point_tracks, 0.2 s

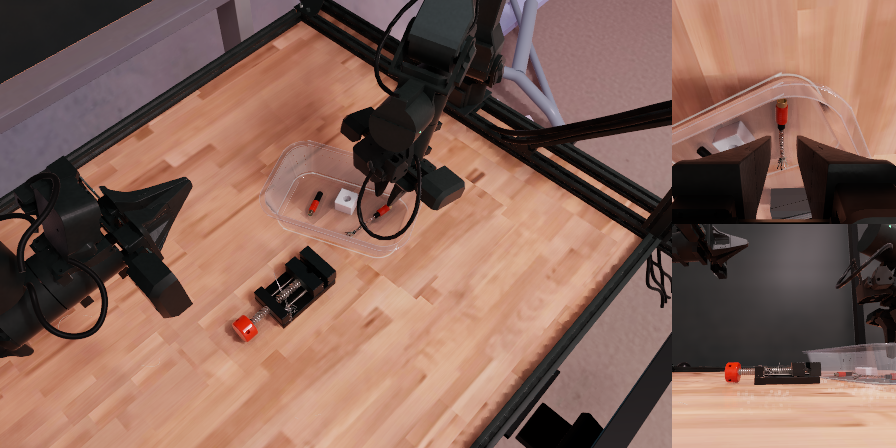R 74 -43 852, -22 69 69, 66 63 -41, 19. Camera 735, 0 -55 -83
0: (412.8, 127.4, 0.768)
1: (377.7, 185.9, 0.860)
2: (396.7, 202.4, 0.843)

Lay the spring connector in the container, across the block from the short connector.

0: (421.4, 98.7, 0.745)
1: (377.4, 163.3, 0.828)
2: (395.9, 180.3, 0.812)
